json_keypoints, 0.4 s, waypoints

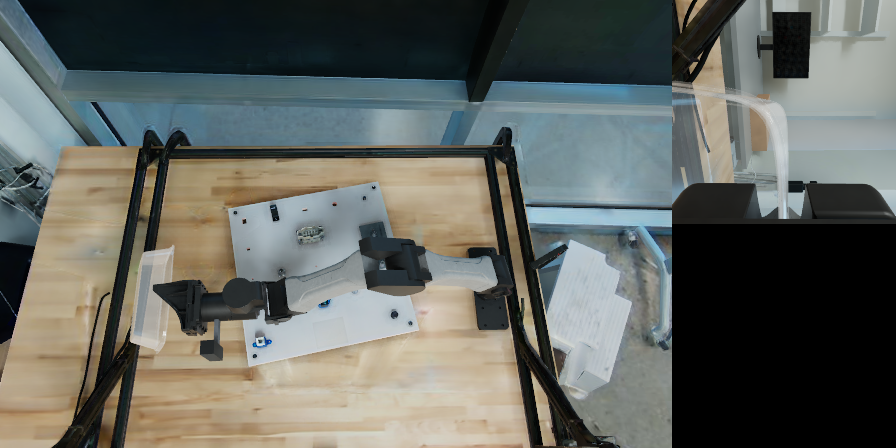R 713 36 161, 100 4 2, -2 0 100, 5. Camera 381 306 1074, -2 -41 -91, -100 2 2
{"arm": {"points": [593.5, 31.1, 158.5, 713.6, 36.3, 148.9, 713.1, 36.4, 173.5]}}

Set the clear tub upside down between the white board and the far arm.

{"arm": {"points": [593.6, 31.1, 148.8, 713.7, 36.3, 140.8, 713.3, 36.4, 160.8]}}
